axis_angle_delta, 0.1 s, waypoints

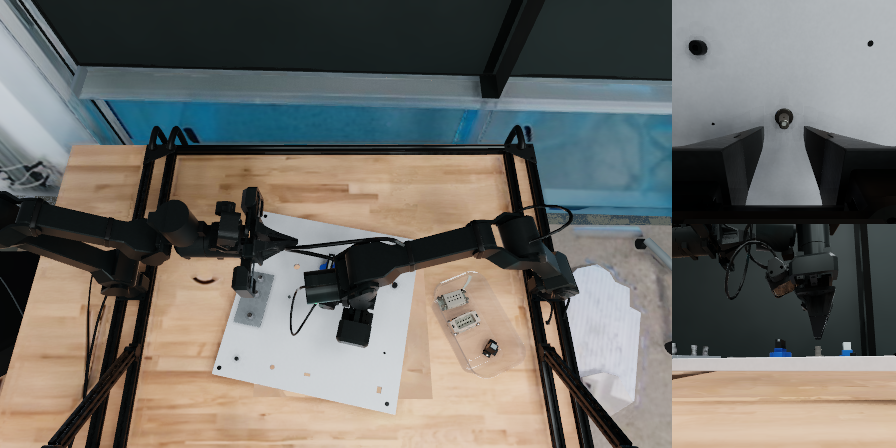R 413 64 73, -1 0 -100, 20 98 0, 33. Camera 456 316 1024, 1 -42 -91, -100 -2 0

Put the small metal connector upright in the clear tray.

position: 0.0 0.0 -1.5; rotation: -0.11 -0.61 -0.78 0.4; gripper: 3.4
